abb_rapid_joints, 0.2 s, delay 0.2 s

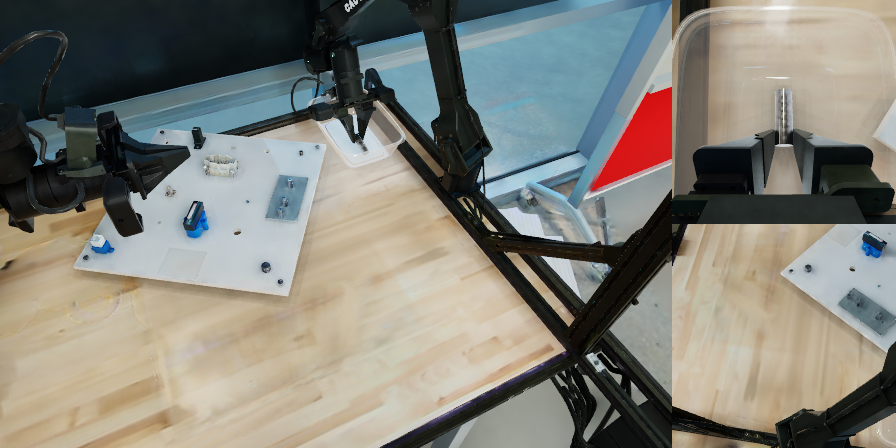R joints -70 115 69 -67 -9 19, 112 -226 24, 0 41 -91, 100 -1 0, 16. Camera 513 516 711, -28 -59 -76, -91 42 0
MoveAbsJ [-69.6,114.9,69.2,-67.1,-8.7,18.8], vmax, fine, tool0;
g_MoveTo 15.8;

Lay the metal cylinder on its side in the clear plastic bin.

MoveAbsJ [-69.7,115.2,69.4,-67.3,-8.7,18.8], vmax, fine, tool0;
g_MoveTo 29.9;
